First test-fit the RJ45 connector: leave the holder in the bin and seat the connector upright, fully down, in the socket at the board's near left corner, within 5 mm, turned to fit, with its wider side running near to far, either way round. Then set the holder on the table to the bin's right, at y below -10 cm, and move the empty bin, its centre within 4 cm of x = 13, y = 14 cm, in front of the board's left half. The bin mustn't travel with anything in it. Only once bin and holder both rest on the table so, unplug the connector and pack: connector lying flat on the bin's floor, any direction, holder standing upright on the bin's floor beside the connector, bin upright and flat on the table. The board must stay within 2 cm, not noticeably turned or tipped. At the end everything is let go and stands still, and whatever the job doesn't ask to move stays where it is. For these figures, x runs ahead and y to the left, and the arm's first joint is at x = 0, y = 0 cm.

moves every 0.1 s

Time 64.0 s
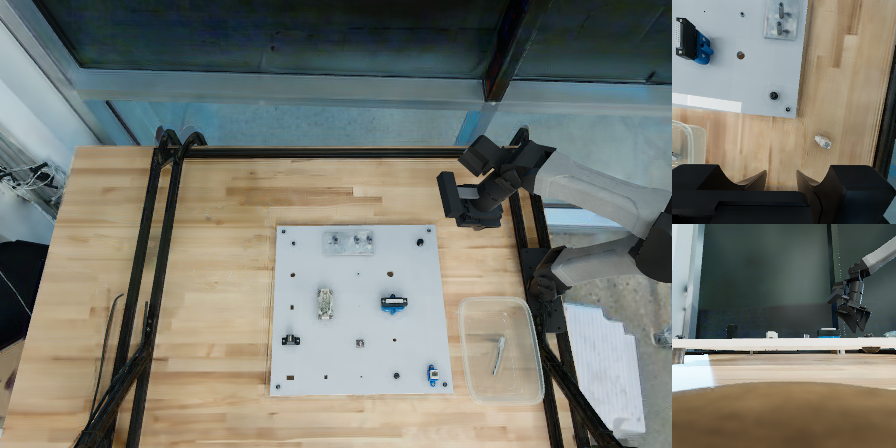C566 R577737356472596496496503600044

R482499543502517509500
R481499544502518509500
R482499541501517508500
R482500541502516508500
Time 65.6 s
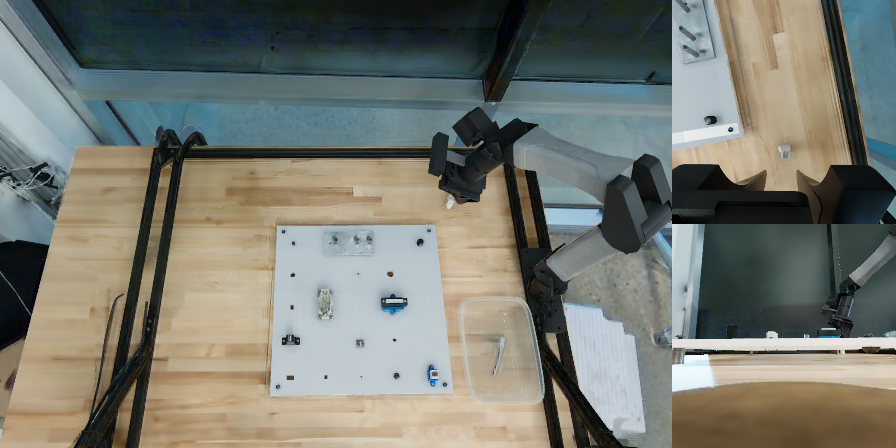C566 R573743375467594505524503597044

R496506505499501502500
R496504506499501503500
R496504506499501503500
R496504506499501503500
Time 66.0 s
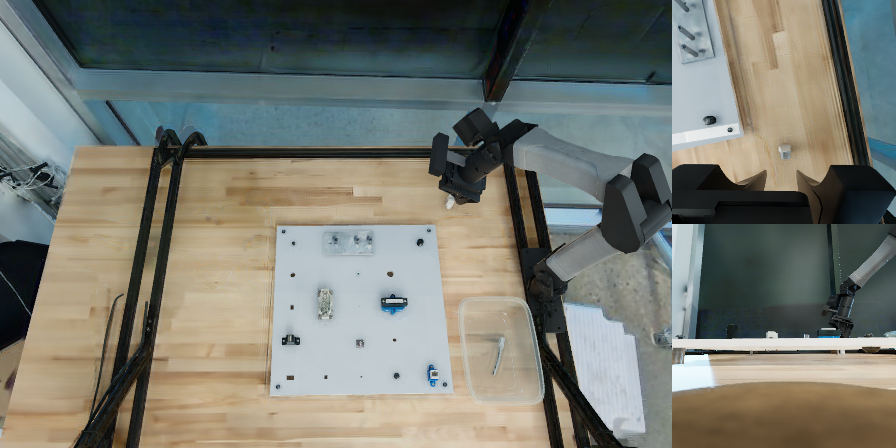C566 R573744375466594505524504597044

R496504505
R496502503
R497500502
R499499502
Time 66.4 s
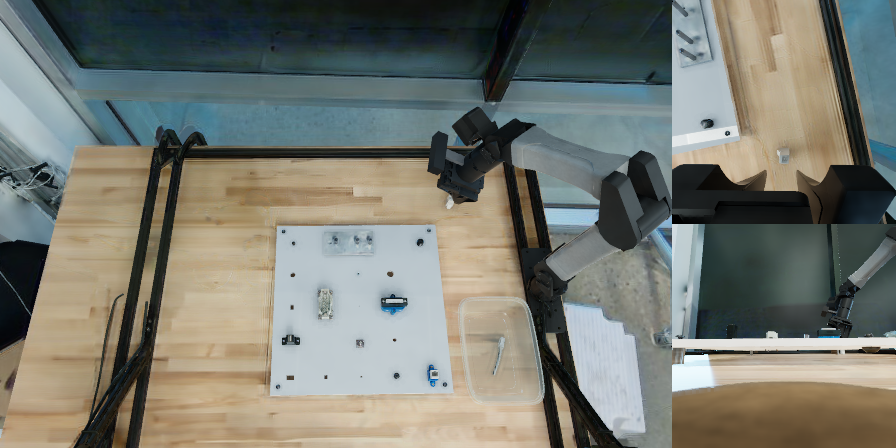C566 R572745376464593504524505597044

hold
hold
hold
hold
R497505504502500500492
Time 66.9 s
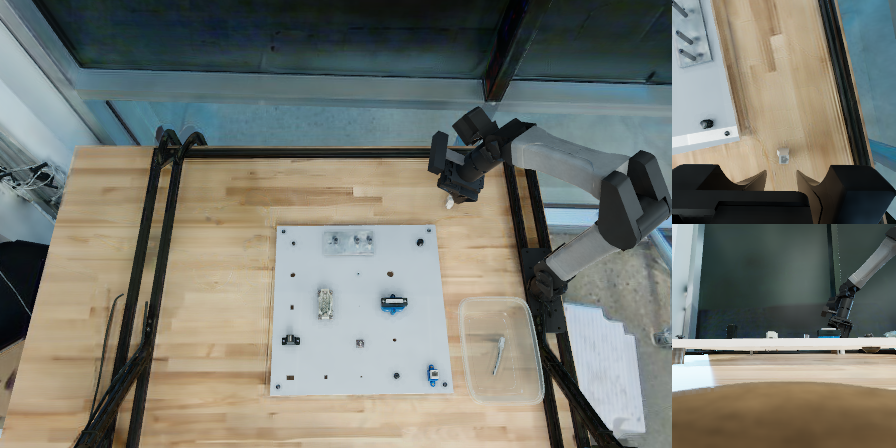C566 R572745376464593504525505597042

R494510507503500501492
R494515507
R496518504
R498517500
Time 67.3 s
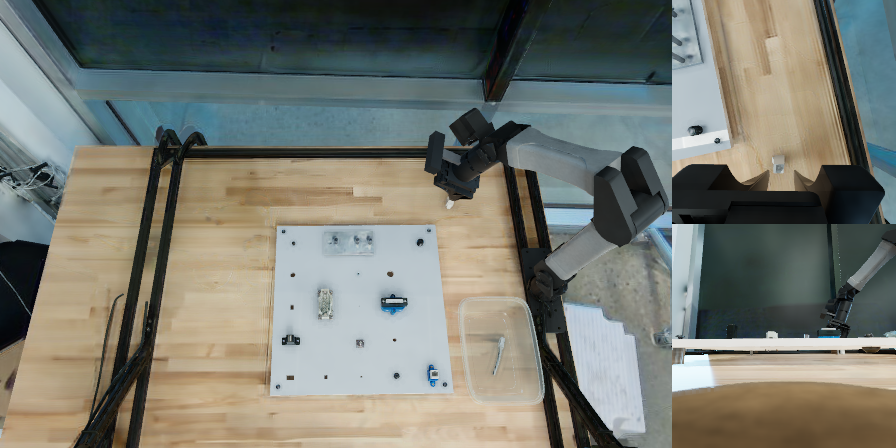C566 R570749378463593506525503597036

R499515498
R500512498500500498500
R501512497
R502512496
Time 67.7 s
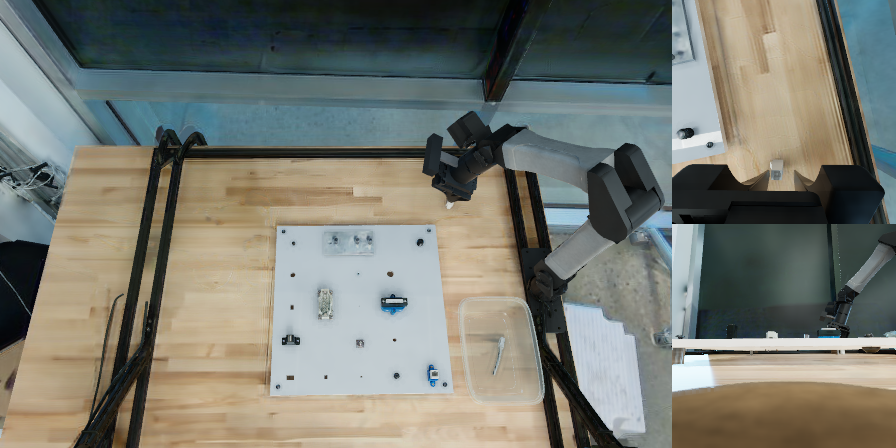C566 R570751379463593507525503597036

R504513494499500497500
R504511493498500497500
R504509494499500497500
R503507495
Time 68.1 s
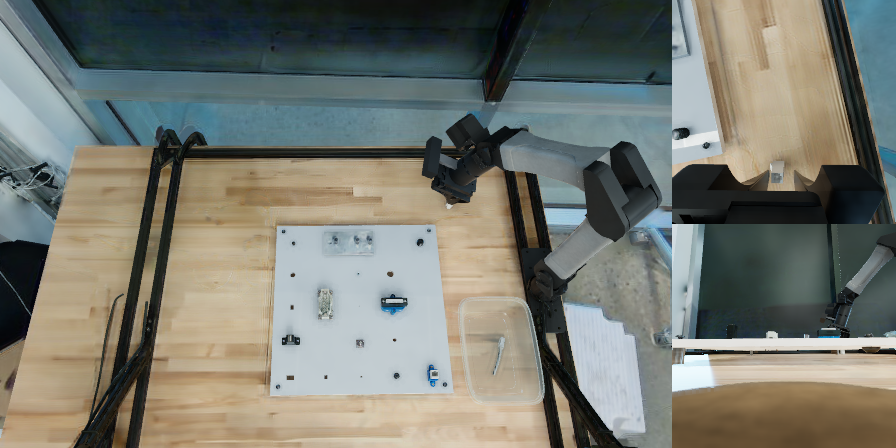C566 R570753378463593506525504597036

R503505495
R503504495
R503504495499500498464
R503504495499500498464
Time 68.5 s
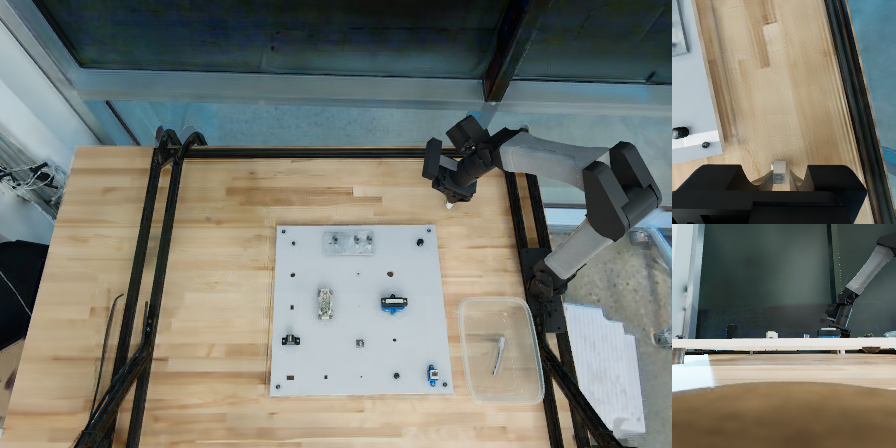C566 R570754378464593505524504597018

R502502497500500498478
R501502498500500499487
R501502498500500499487
R501502498499500499487
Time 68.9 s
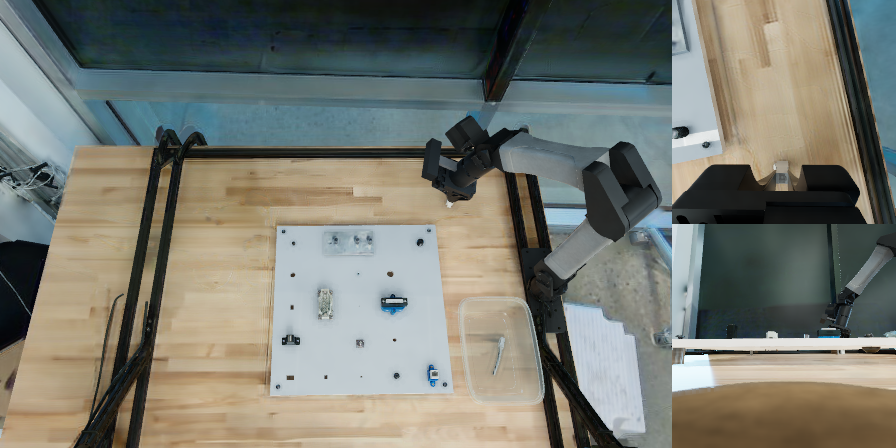C566 R570754378464593505524504597014

R501502498
R501502498
R501502498
R501502498
R501502498
R501502498
R501502498
R501502498
R501501498
R501502498
R501502498
R501502498
R501502498
R504494493497500498490
R508487489495500497490
R508470489495501497490
R508454489495501497490
R504439488499502499490
R500431487502504502490
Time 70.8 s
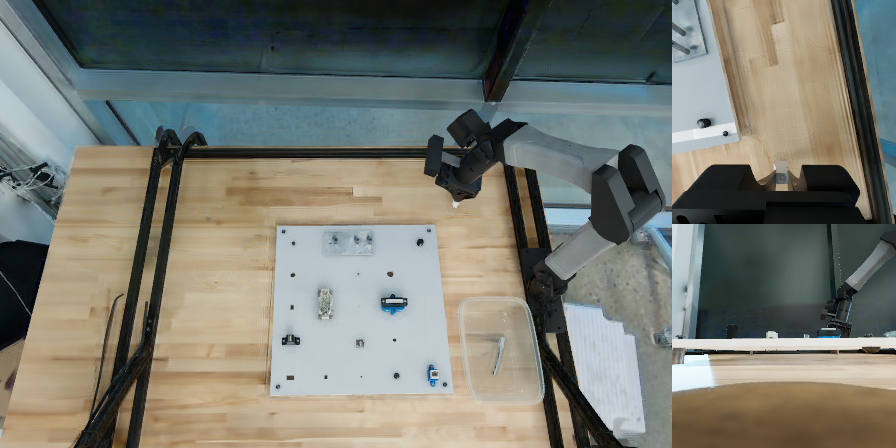C566 R572745374467594501525507597014

R501445472503504502490
R505463460502505501490
R507479461501505499490
R511489458499505498490
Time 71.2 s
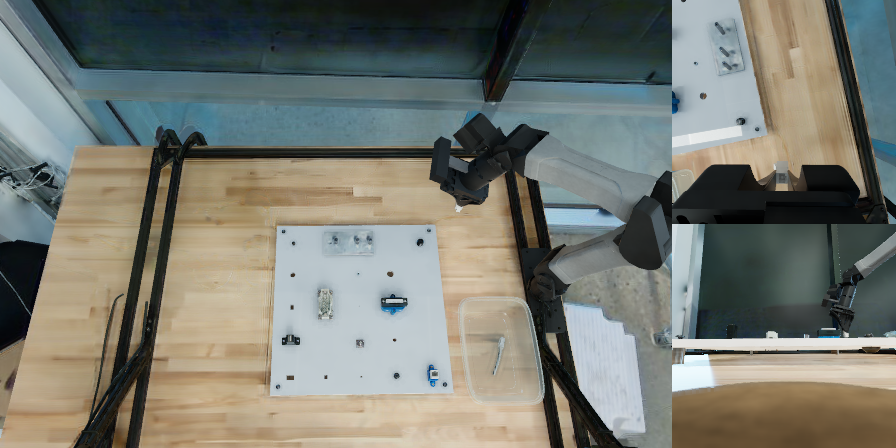C566 R570735364464593505525504597014

R513492459499505498490
R512491460500505498490
R512489458500505499490
R511489458501505499490
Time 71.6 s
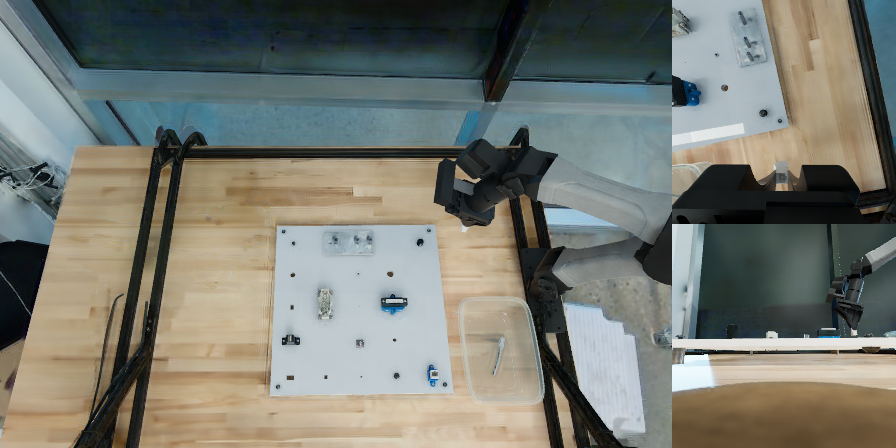C566 R571735353466594505524504597014

R512492461501506499490
R512493460500505499490
R512493460500505499490
R511493462500505499490
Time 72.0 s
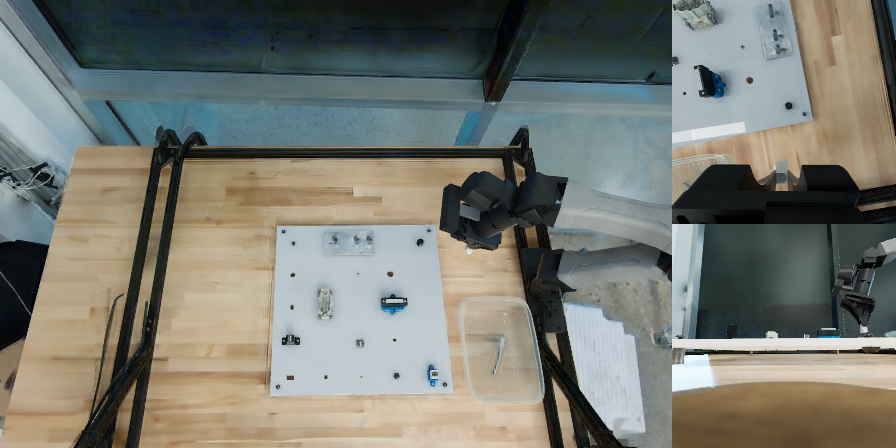C566 R573734339466594505523503597014

R510494461500502500490
R510495461501500500490
R510495463501499500490
R509495463500498500490
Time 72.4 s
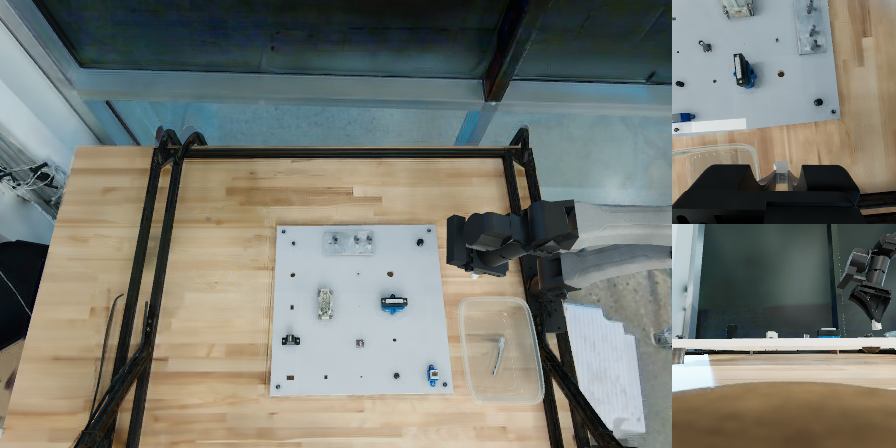C566 R574734323465594503513502599014

R508495464500498501490
R508496465500498501490
R507496464500498501490
R505496464500498502490
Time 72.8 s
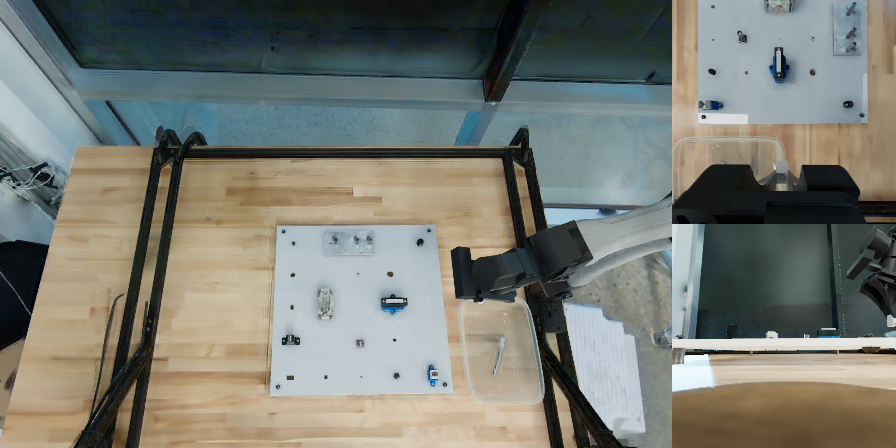C566 R576734309464593499502502600014

R503496463499497502490
R500499462499496502490
R496500461498495504490
R492499463497495505490
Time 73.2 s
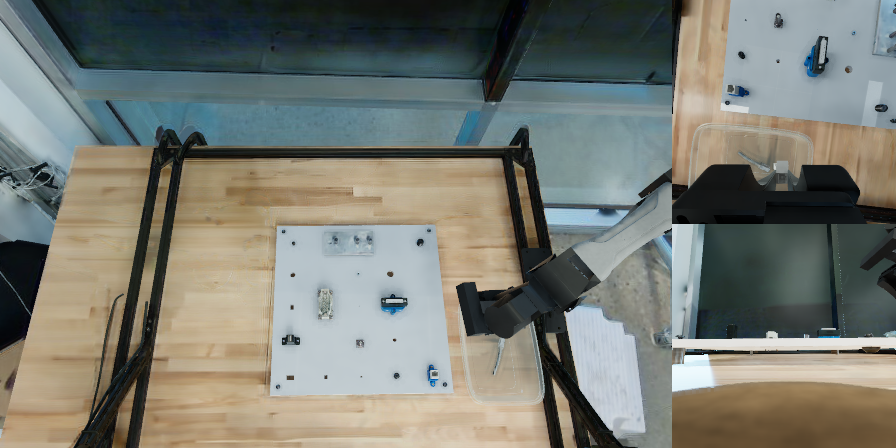C566 R579737296467594496491501600014

R489508472496498506490
R488517480496500506490
R489514489496502506490
R491516493497502505490
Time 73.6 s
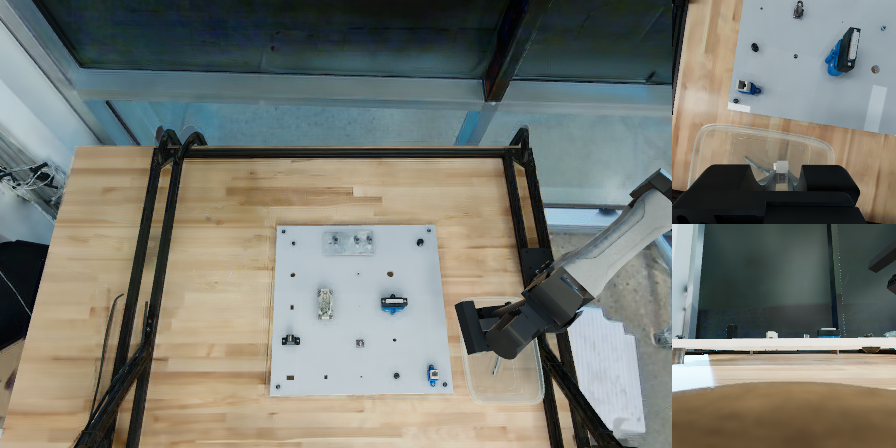C566 R579743292467594494488502599014

R489513493497502505490
R489515493497501505490
R490509494497501504490
R491506495497501504490
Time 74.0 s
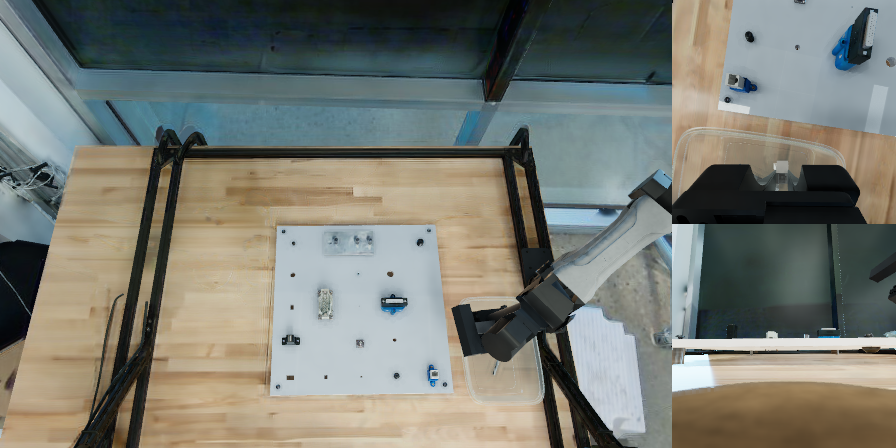C566 R579750291466594494488502599014

R491503496497501504490
R493504497498501503490
R495504498
R496503499499501502490
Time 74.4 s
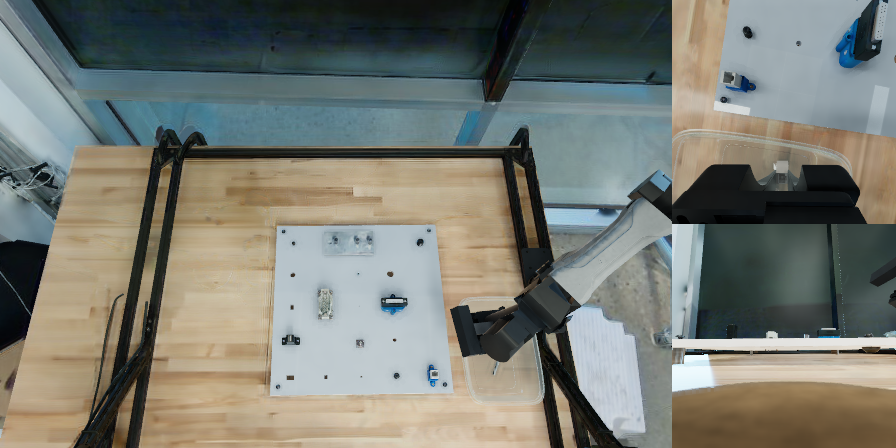C566 R579752291466594494488502599014

R496502500500501501490
R497502500
R497501500
R496500500
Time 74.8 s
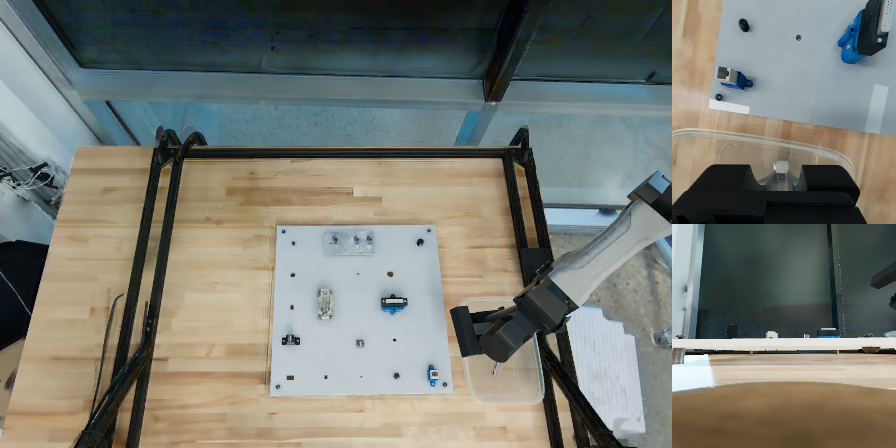C566 R579754292467594495488501599014

R496500500
R496500499
R496500499
R496500500
R496500500
R496500499
R496500499
R496500500
R496500500
R496500500
R496500499
R496500499
R496500500499501501523
R496500500499501501523
R496500499499501501522
R496497499
